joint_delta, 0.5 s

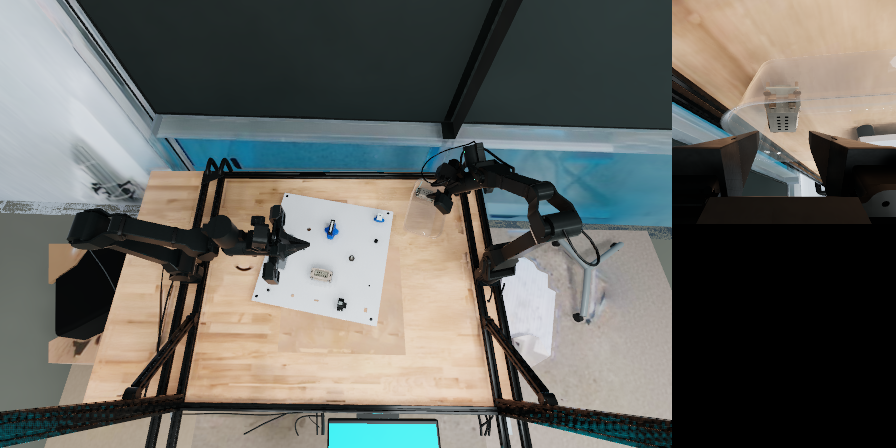R joints -78 87 42 -21 -30 -48, 151 -282 61, 58 -24 -78, 39 92 1, 45. Camera 455 297 1025, 2 -42 -91, -100 -2 -1

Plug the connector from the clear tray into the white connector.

R511528487544504511499
